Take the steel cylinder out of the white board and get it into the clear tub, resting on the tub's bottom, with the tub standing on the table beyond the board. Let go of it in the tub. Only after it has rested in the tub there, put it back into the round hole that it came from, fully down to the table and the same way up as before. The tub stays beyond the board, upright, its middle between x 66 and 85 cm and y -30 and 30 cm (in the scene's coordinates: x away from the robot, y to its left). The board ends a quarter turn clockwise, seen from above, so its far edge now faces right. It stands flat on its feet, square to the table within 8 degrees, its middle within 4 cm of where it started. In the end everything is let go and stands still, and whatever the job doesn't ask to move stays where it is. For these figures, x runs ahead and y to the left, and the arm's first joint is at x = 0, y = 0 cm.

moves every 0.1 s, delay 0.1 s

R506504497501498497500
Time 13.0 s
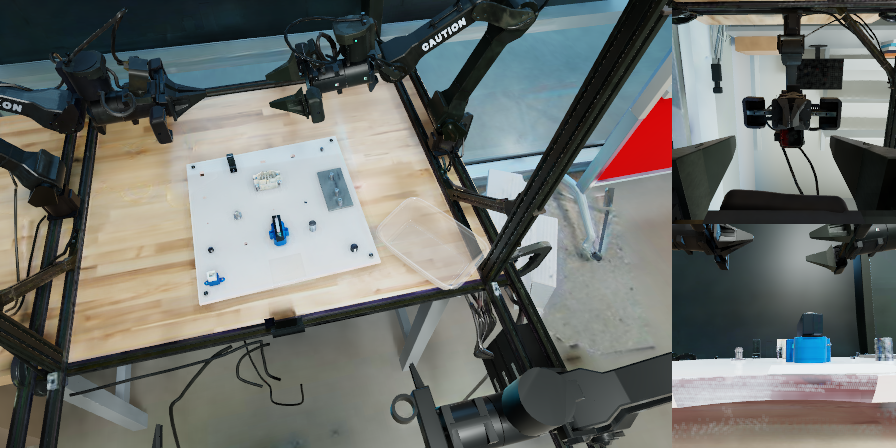C556 R464645428403512479521499402080

R512509493502496494500
R521514488503493489495
R527518485504490485495
R517512490502493490500
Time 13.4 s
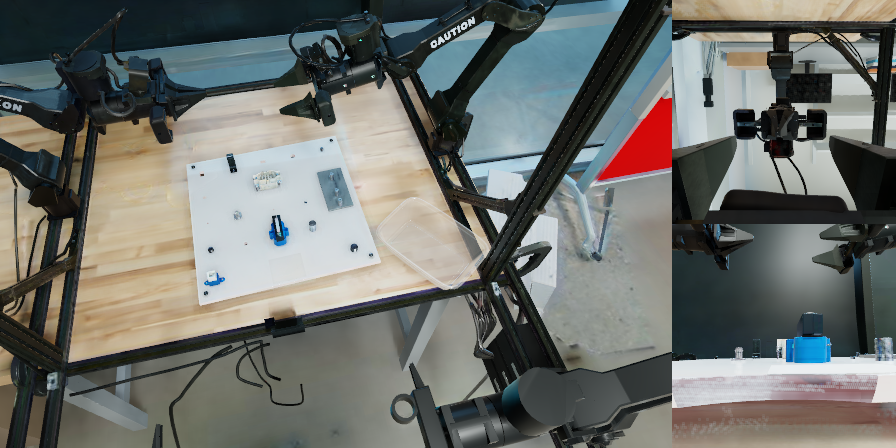C556 R472650424408526472529499404076

R517511490502494491500
R523514488503492488500
R529518484504489484493
R528518484504489484493
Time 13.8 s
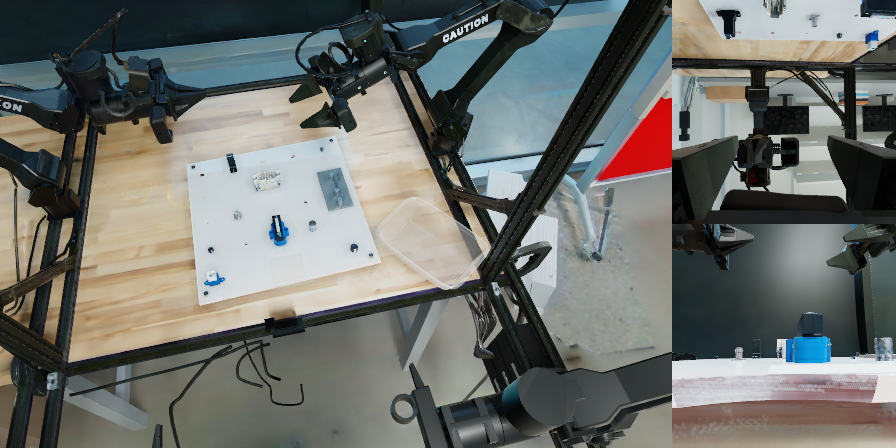C556 R479654420415539465537497407075

R528517484504490484493
R528518485504490484500
R528517485504490485495
R528517485504489484500
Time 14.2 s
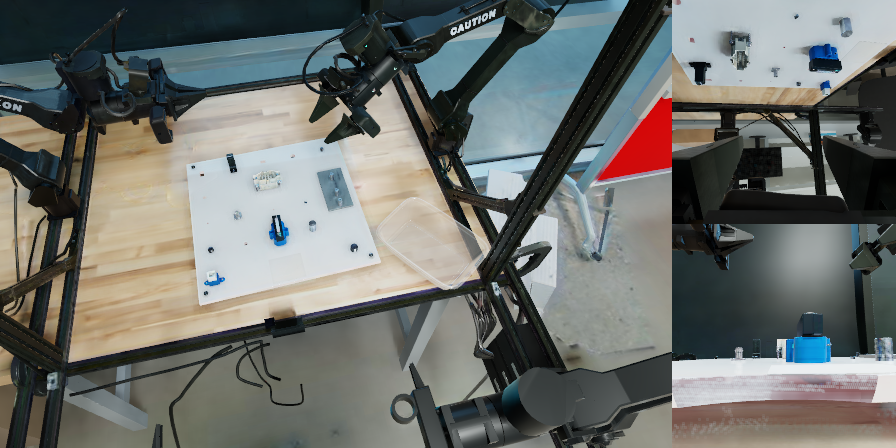C556 R491661414432558456549493413067

R528517486504489484495
R528518485504489484500
R528518485505490484494
R529517485505490484500
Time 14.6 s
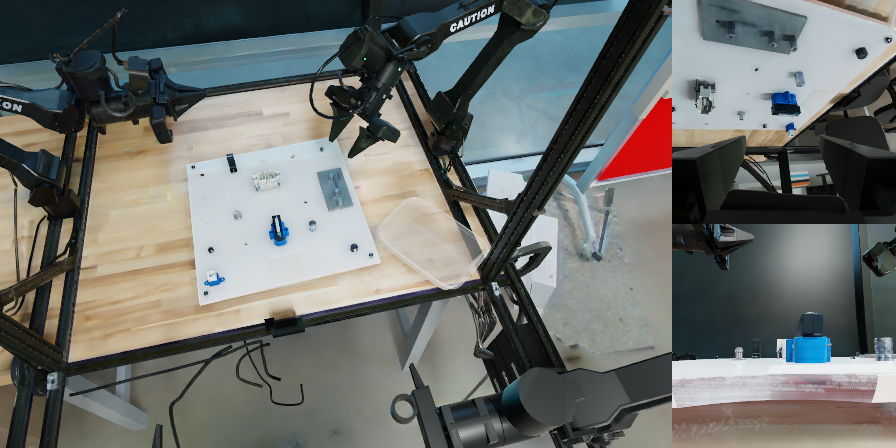C556 R503668409453574451559486421062

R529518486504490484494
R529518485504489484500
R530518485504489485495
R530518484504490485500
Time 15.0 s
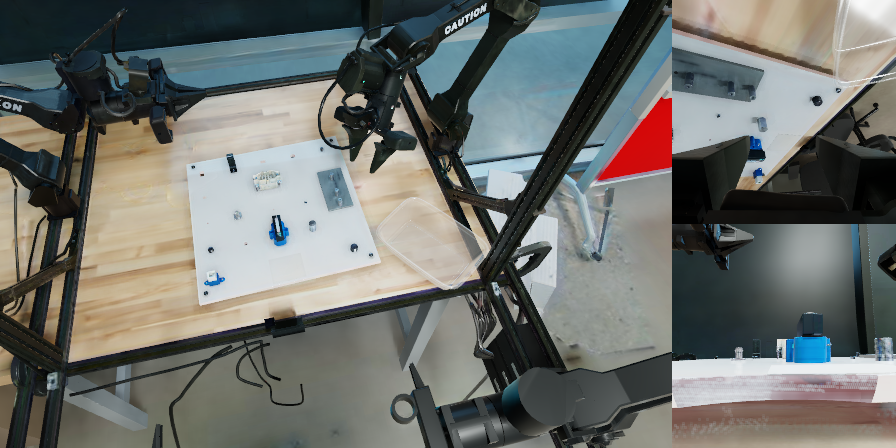C556 R515675403477584451566477429055

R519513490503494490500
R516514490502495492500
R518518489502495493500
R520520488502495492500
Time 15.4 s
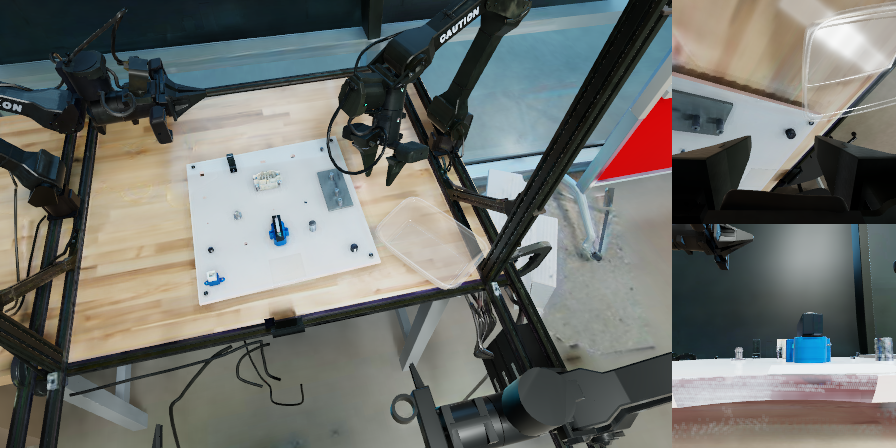C556 R523681399494588454569470434053

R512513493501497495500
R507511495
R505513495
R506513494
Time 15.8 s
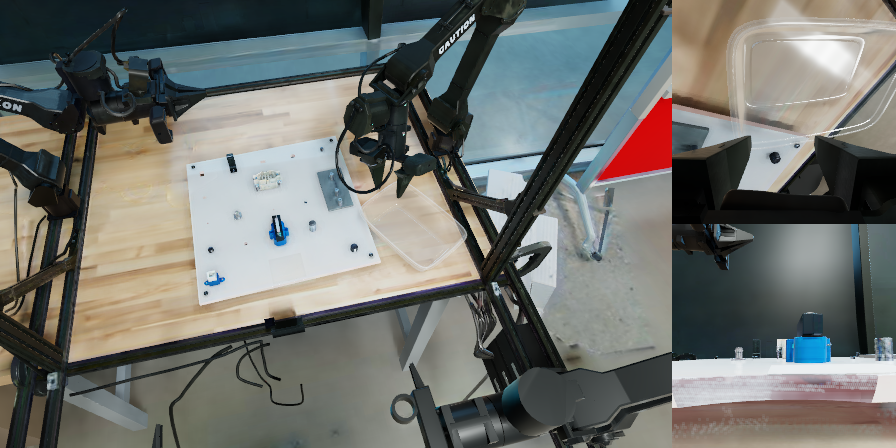C556 R528686395501589454570467437053

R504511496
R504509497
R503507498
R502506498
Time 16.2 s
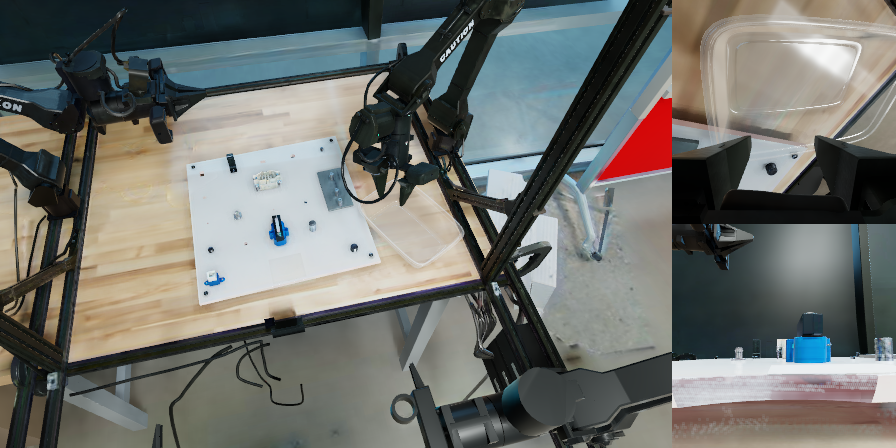C556 R530690394501589454570467437053

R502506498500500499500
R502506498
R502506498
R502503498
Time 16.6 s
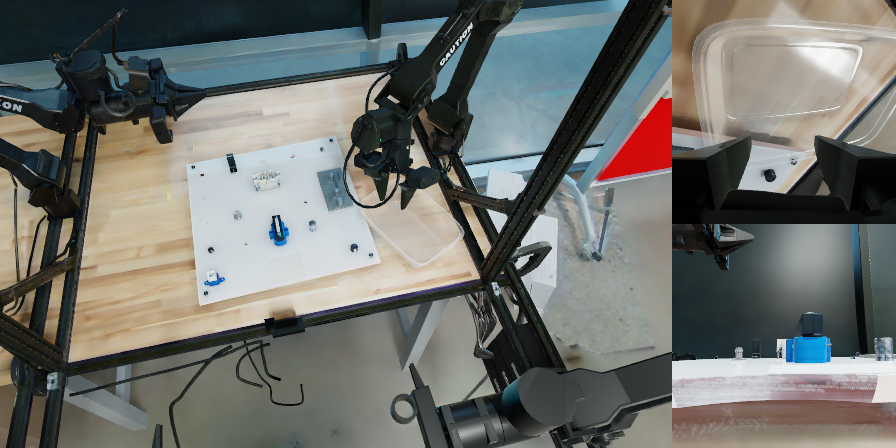C556 R531692393502589454570466437053

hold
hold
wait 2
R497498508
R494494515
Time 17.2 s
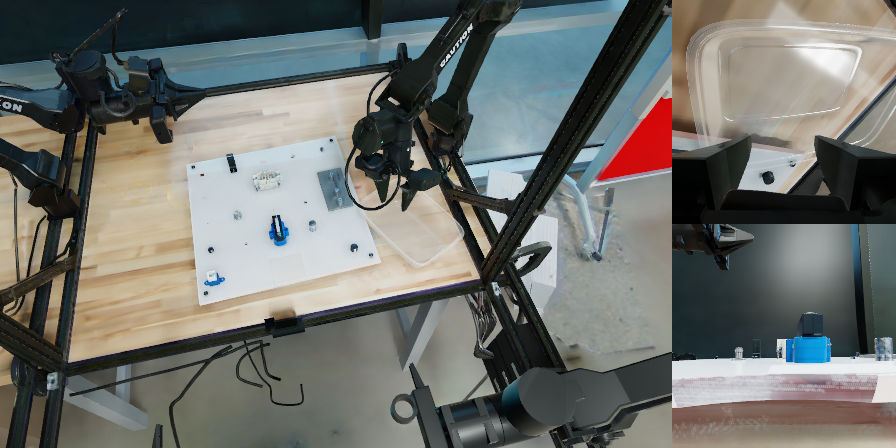C556 R531693393502589455570466437053

R490492524500502500500
R487491530500504500500
R491495521500503500500
R492503519500506500500
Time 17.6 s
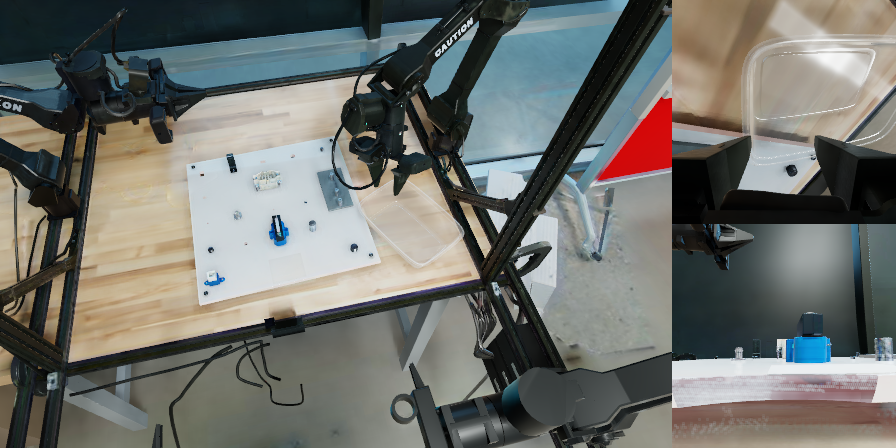C556 R527690403500589455567466434053

R490510523500511500500
R493517515500510500500
R499521501500504500500
R502523493
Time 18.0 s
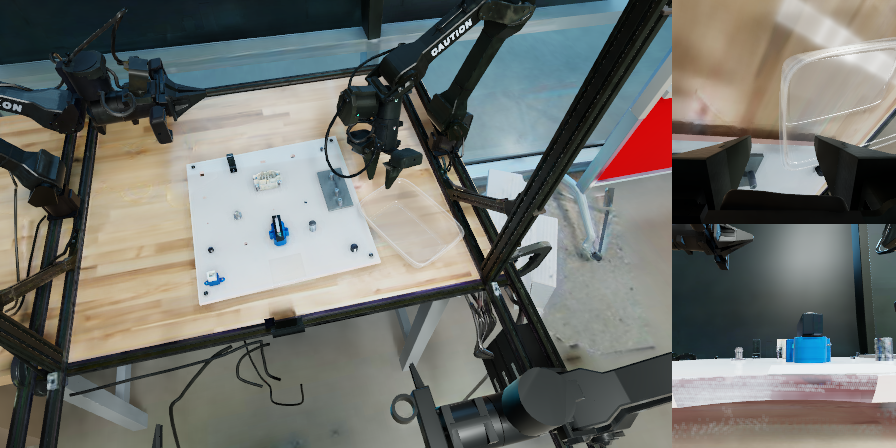C556 R524694408496589455560466427053

R502523492
R501517494
R501512496
R500505498500500500460
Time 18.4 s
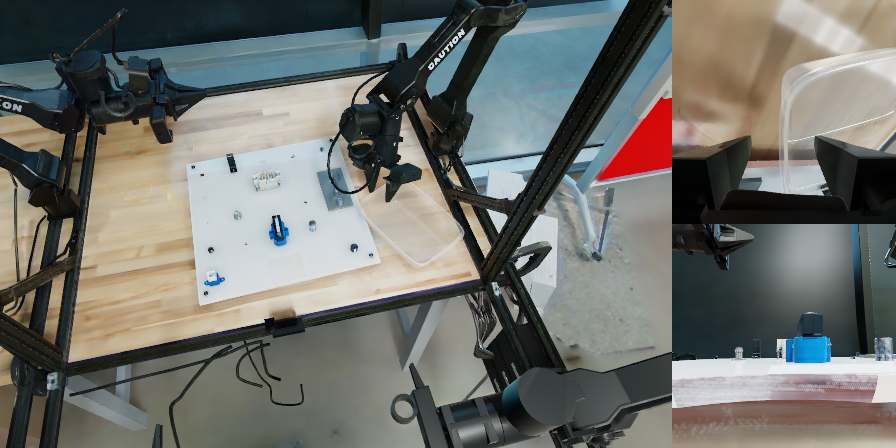C556 R525702406495589455559466427053

R501502499500500500460
R501500500500500500460
R500500500500500500478
R500501500500500500493
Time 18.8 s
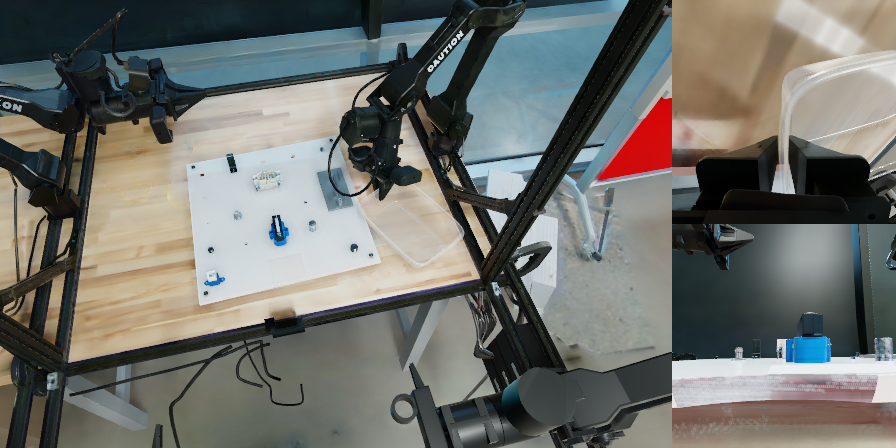C556 R525703406495589455559466427006

R500500500500500500495
R500500500500500500495
R500500500500500500495
R499488501
R498476502499500499495
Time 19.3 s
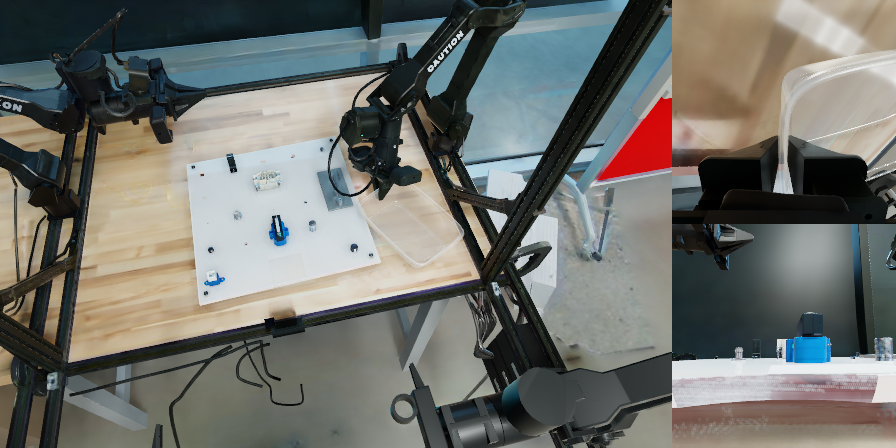C556 R525702405495589455559466427005

R497470502498500499495
R498470501498500499496
R498471501498500499496
R498471502498500499496
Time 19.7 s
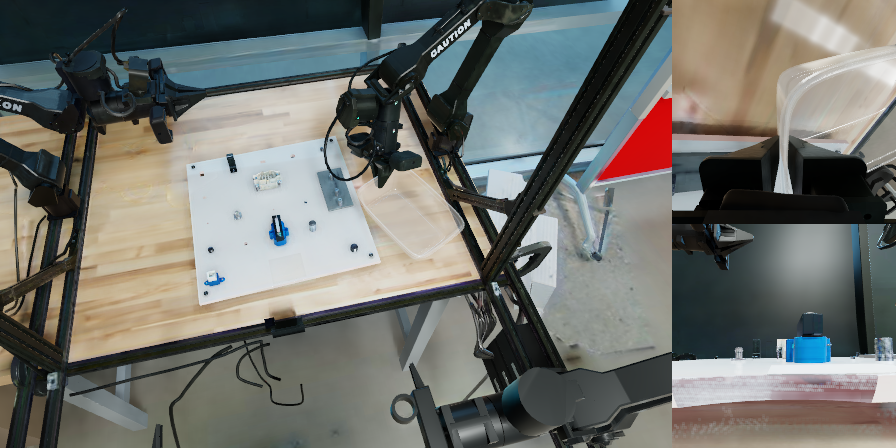C556 R524692406497588454558464427004

R499482501
R500493500
hold
hold
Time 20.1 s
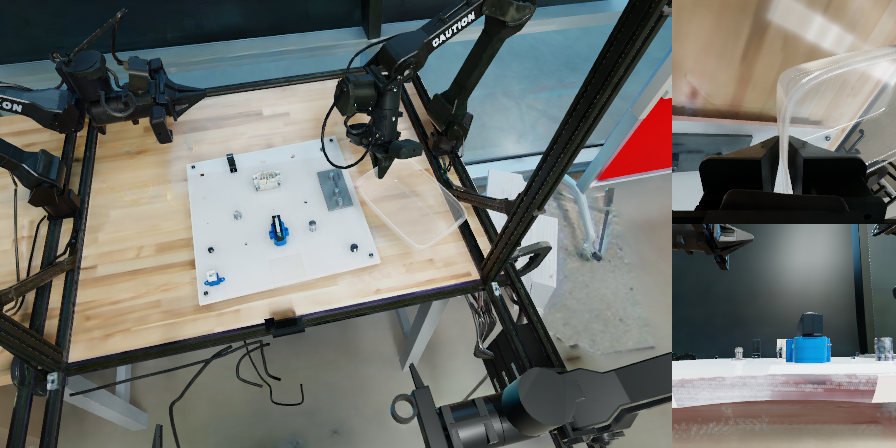C556 R523686407497588452558462428004

hold
R494498504499503500496
R489495508499508500496
R481492515499514499496
R476490518499517499496
R472489522499520499496
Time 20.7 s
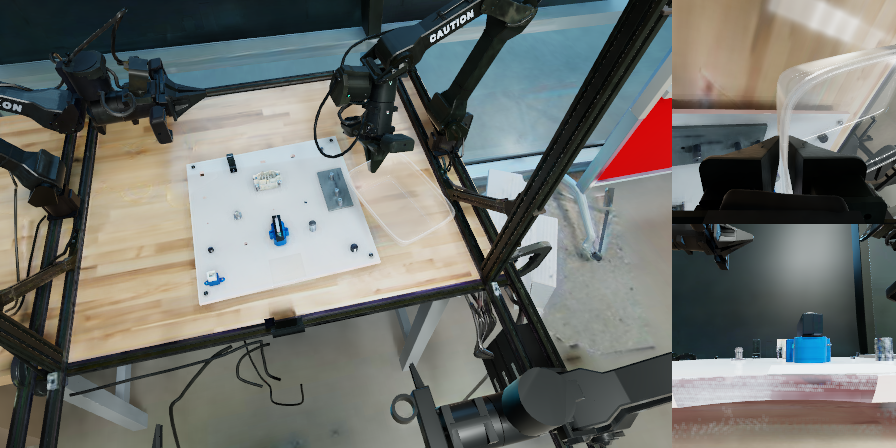C556 R518683411491587452548461421004

R472488521498520499496
R472490522499520499496
R471491522499520500496
R471494522499520500496
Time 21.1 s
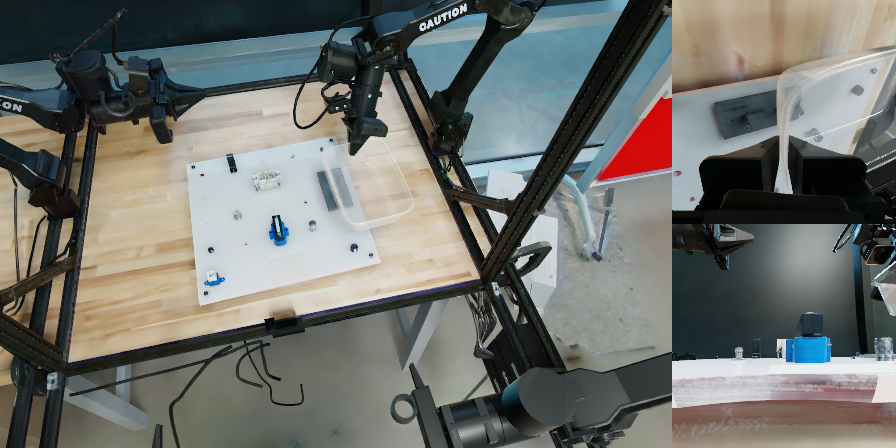C556 R505679420478587455521459411004

R470494523499520500496
R482496514499512500496
R482498515500512500496
R476499519500515500496
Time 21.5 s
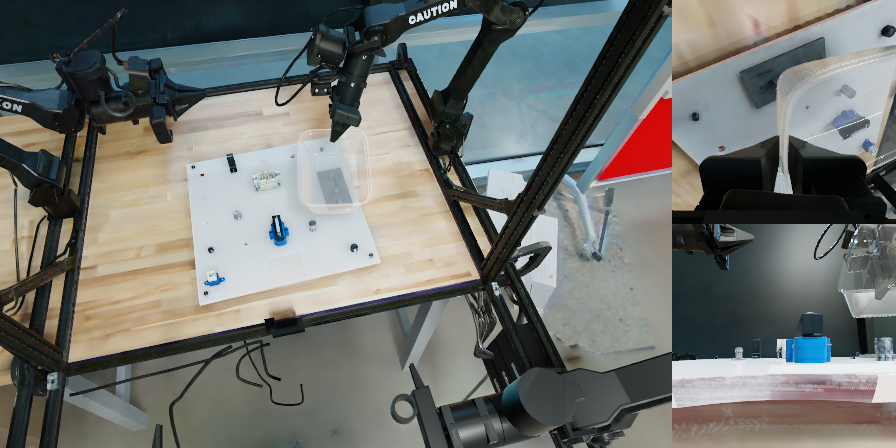C556 R497677426469586460503458409004

R481498515500512500496
R481499515500512500496
R476499518499515500496
R481499515500512500496
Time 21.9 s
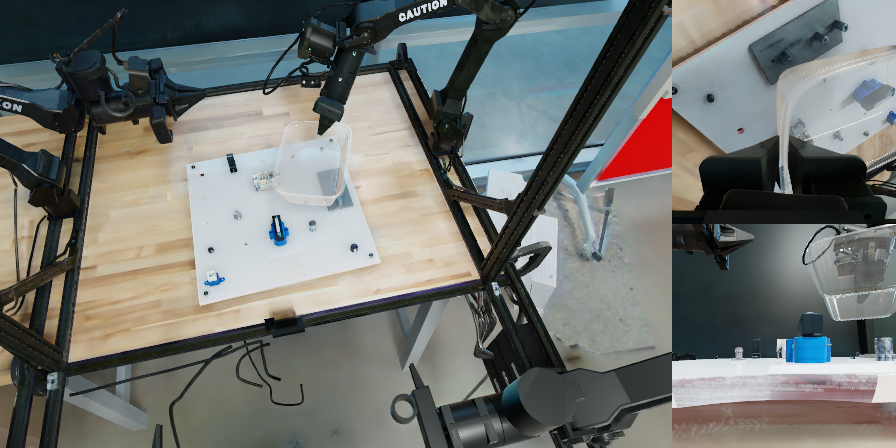C556 R488677432463586466487458410004

R481500515500513500496
R476500519500515500496
R481500515499512500496
R481500514499512500496
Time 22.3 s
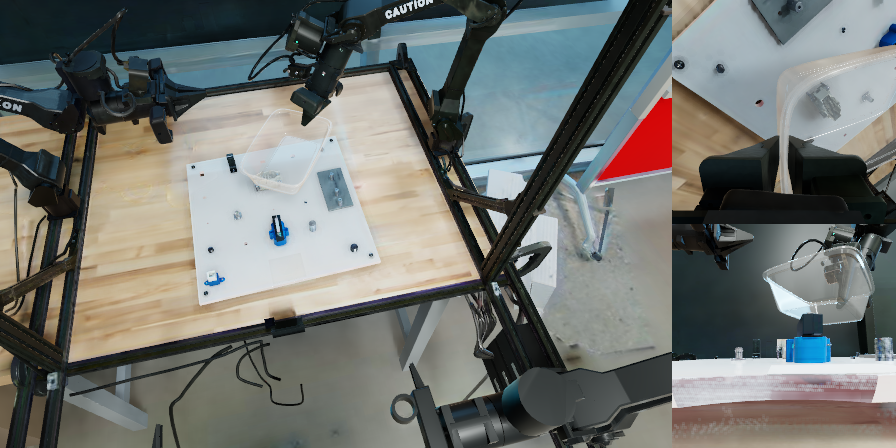C556 R479677439457586474469459415004

R476500518500516500496
R482500515500512500496
R482501515500512500496
R476501518500515500496
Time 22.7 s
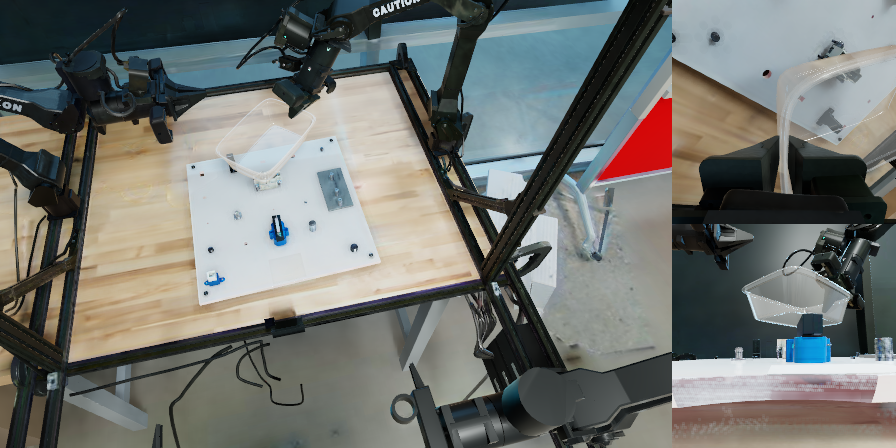C556 R472678445453586482454459421004

R480500514500512500496
R480500515500512500496
R475502517499514500496
R479501515500513501496
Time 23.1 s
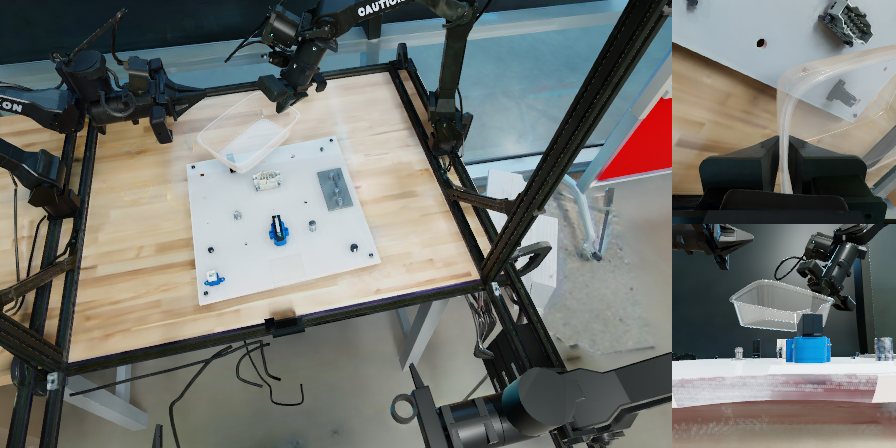C556 R463678451451586490441459430004

R478503515500512500496
R473505516500513500496
R475504515500513500496
R475506514500513500496
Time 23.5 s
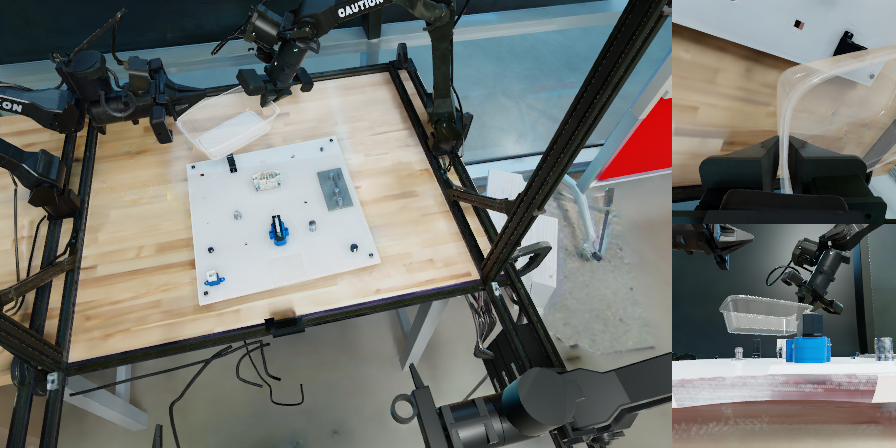C556 R452680459450586502428459445004

R470508514500513500496
R470507513500513500496
R470508513500513500496
R468510512500512500496
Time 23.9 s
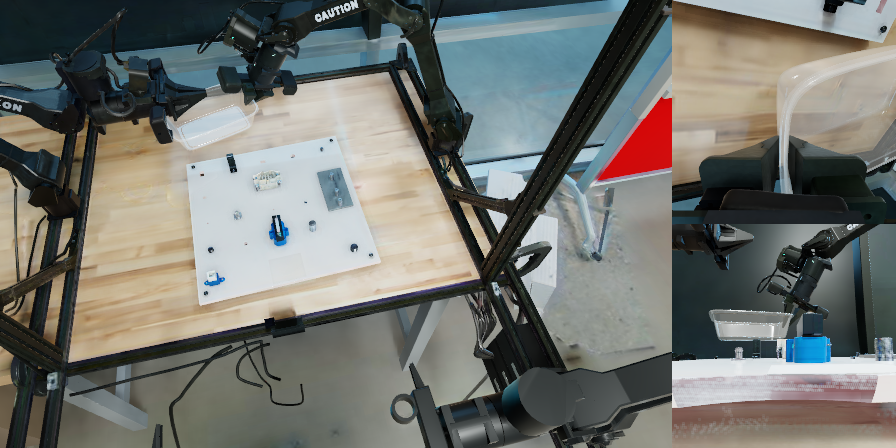C556 R441683463451586510420459456004

R466512512500513500496
R479508508500508500496
R479509506500507500496
R473514506500507500496
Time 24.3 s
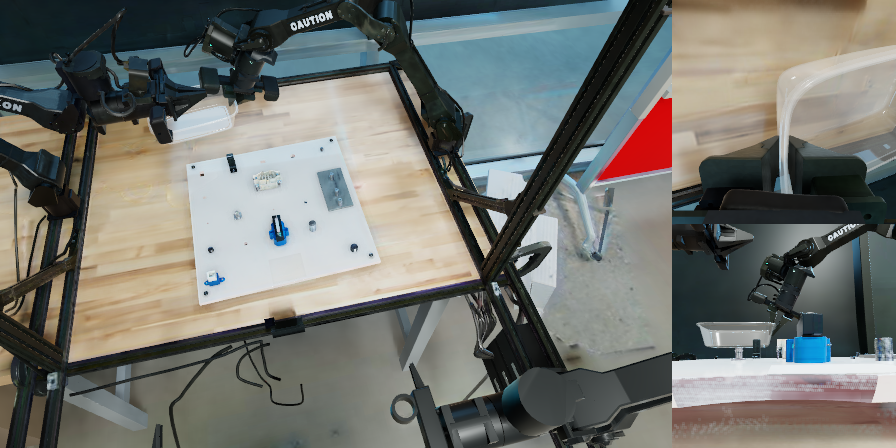C556 R430687467453587517414460468004

R470514507500509500496
R475517503500505500496
R478517500
R482517499500501500496
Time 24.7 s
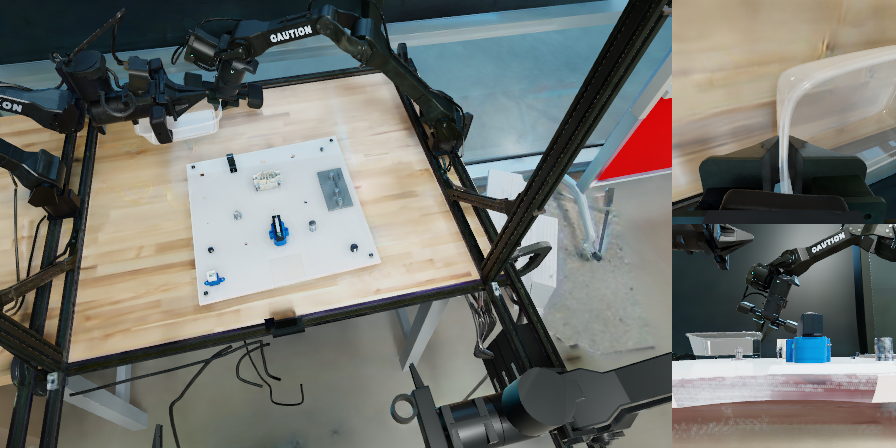C556 R420694468454587521412460475004

R486512498
R491510499
R494510499
R495508499
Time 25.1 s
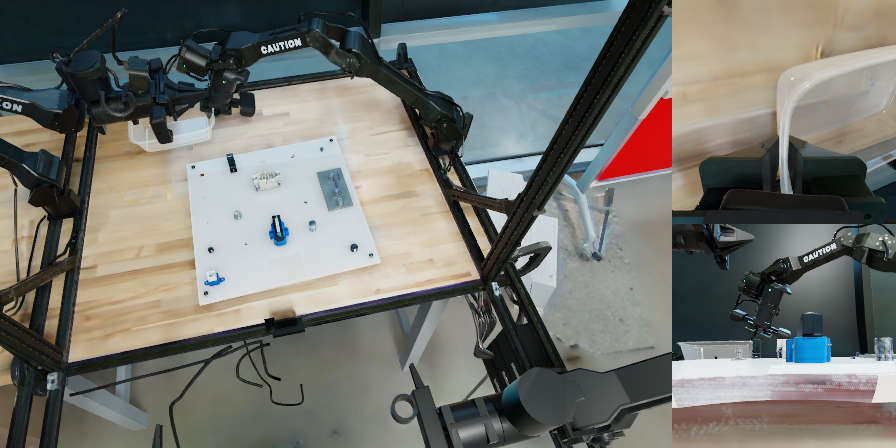C556 R415700468455587521412460475004

R496506499
R497506499
R497507500
R497506500
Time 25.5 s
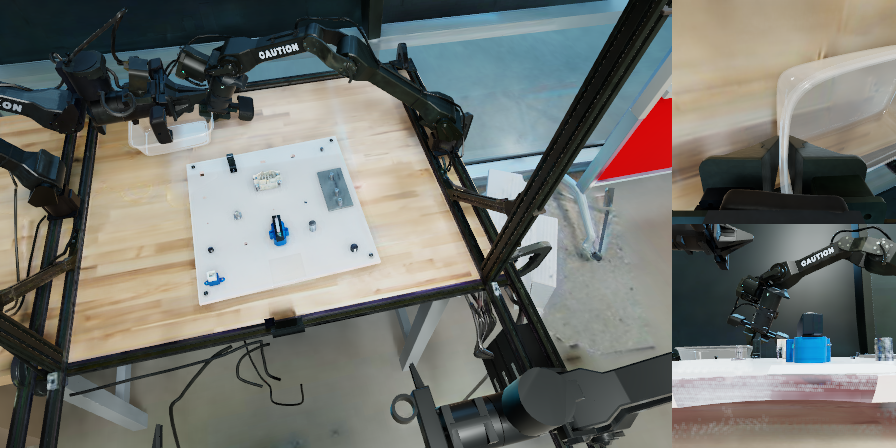C556 R414702467455587521412460475004

R497505499
R498505499
R499503500
hold
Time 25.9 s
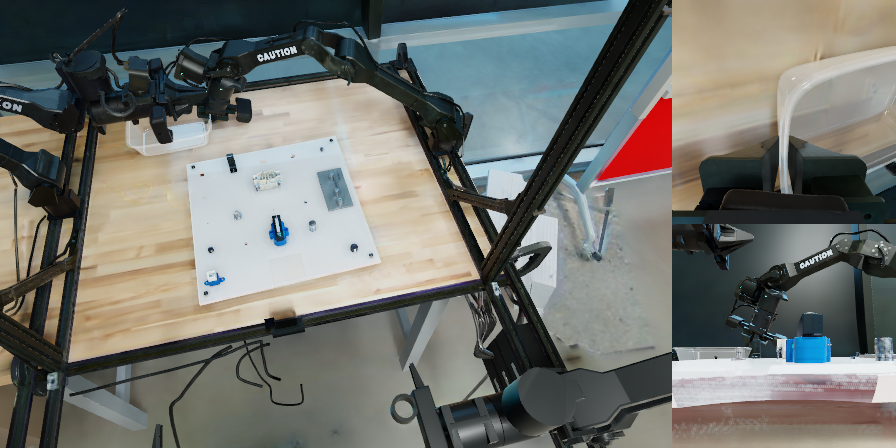C556 R412703467454586521412459475004

R501502500
R501502500
R501503500
R501503500
R501502500
R501503500
R501503500
R501503500
R501502500
R501503500
R501503500
R501503500
R501503500
R501502500
R501502500
R501501500500500499530
R501501500500500499530
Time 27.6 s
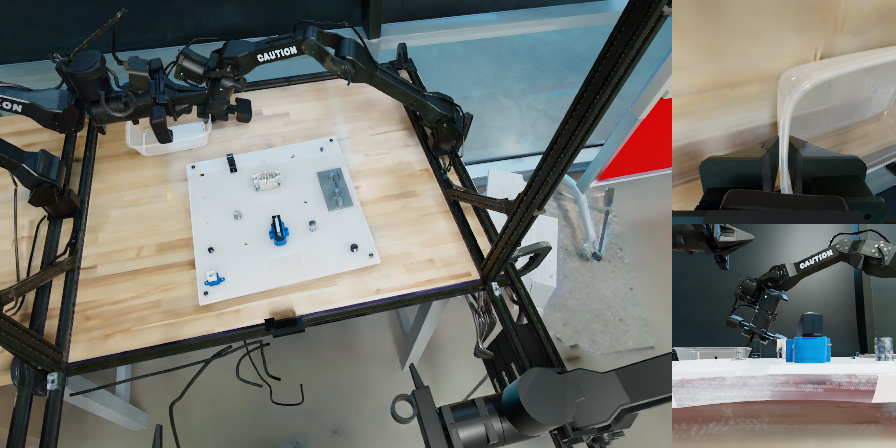C556 R412703467454586521412459475010

R500501500500500500523
R499499500500500501506
R499498500
hold
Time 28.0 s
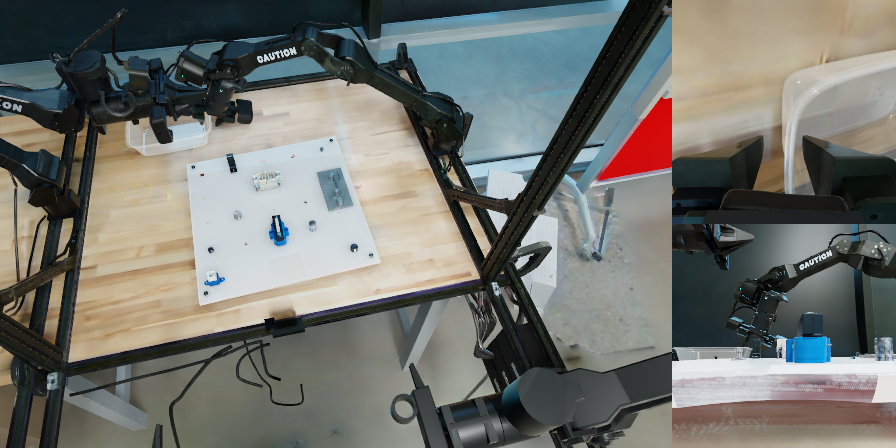C556 R413704467455587521412460475033

hold
R504490501
R508481502
R516470502501498500500
R524464502502495500500
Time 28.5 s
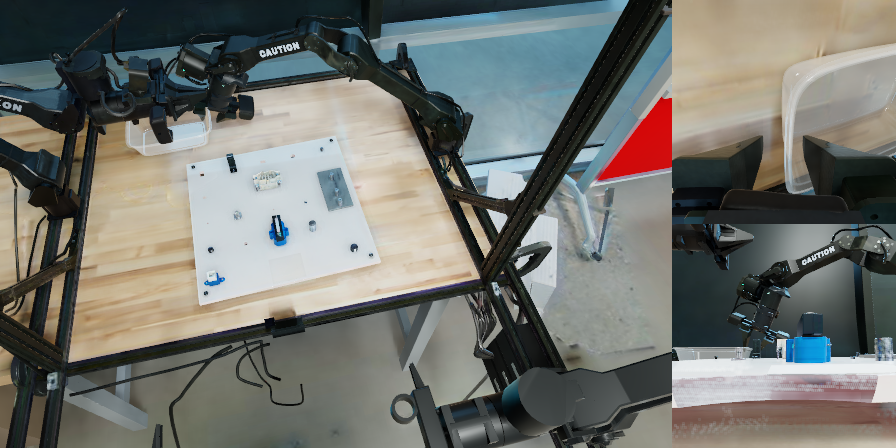C556 R415699468455587521412460475033

R526473496504488502500
R526485491506483503500
R525493489507481503500
R525493488507481503500
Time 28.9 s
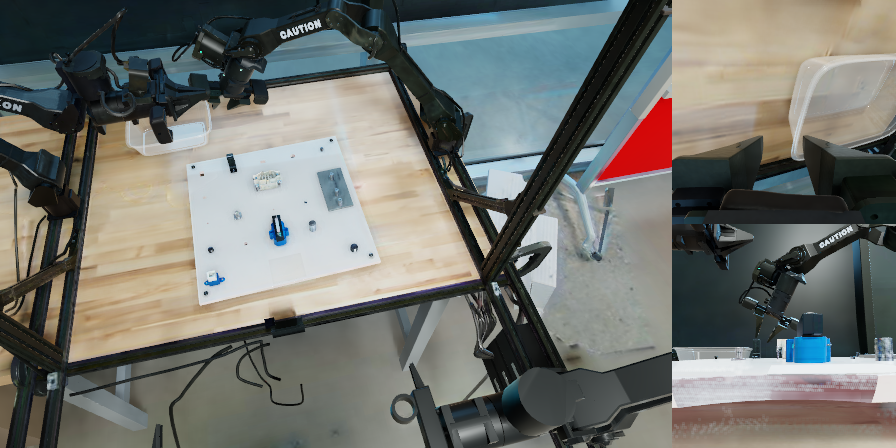C556 R425690466449584518419460458033

R524492488507482503500
R524492488507482503500
R524493487507482503505
R524494485507481503505
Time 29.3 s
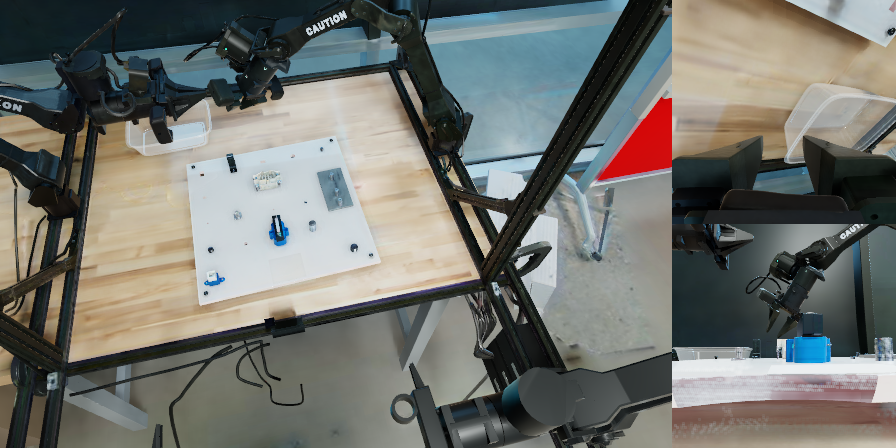C556 R436686461441580510436461433035

R524495482507481503500
R525495479507481503500
R525495476506481503500
R525496473506481503500
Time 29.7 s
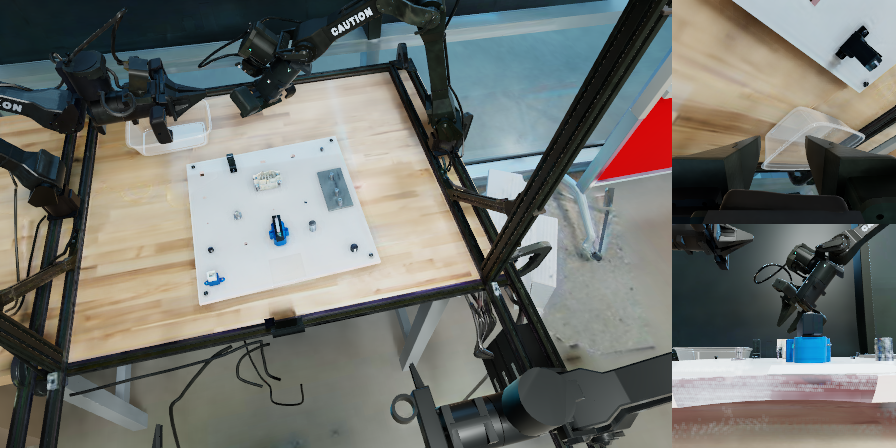C556 R445684454437577502455465418037

R523498471506482503500
R522499470507483503500
R515499479504488502500
R514499478504489502500
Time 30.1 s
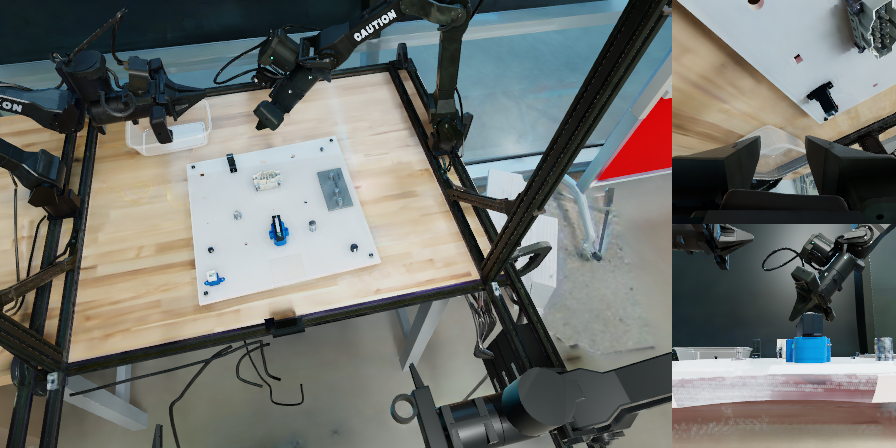C556 R454683443434575492478471407037

R515499473505488502500
R515500473504488502500
R514500474504488502500
R516501470505487502500
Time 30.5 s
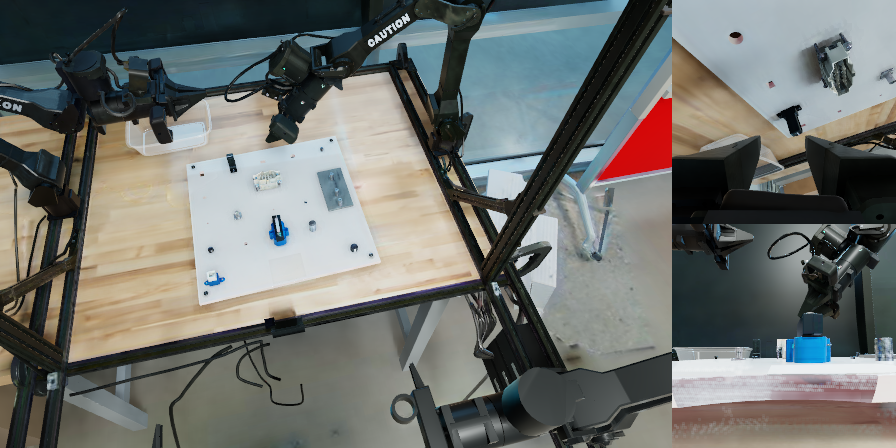C556 R461683433434574485496476403037

R515501470505488502500
R515501471504488502500
R516501470504487502500
R515501472505488502500
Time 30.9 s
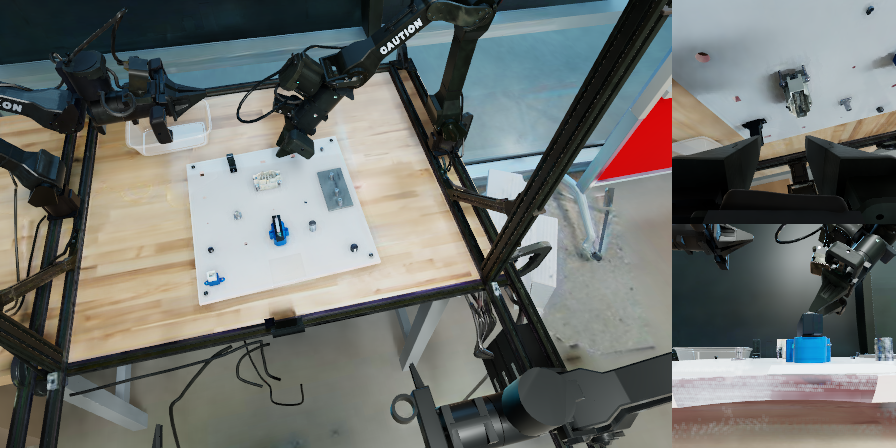C556 R466684422436573478512481402037

R515501472505488502500
R516501469505487502500
R515501471504488502500
R515501471504488502500
